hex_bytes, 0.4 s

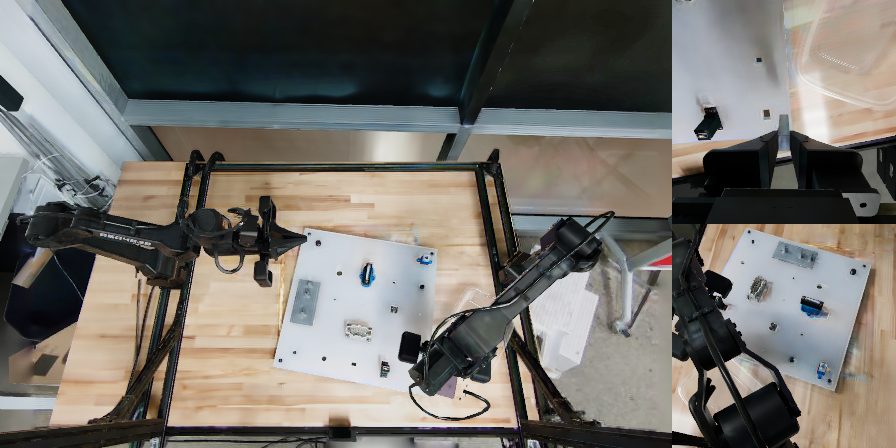R 221 906 74, -3 99 -12, 97 0 -25, 10. Camera 1031, 0 91 42, 100 0 0

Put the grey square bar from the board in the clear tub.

A2F9EF79A8B34FA9C5FFF
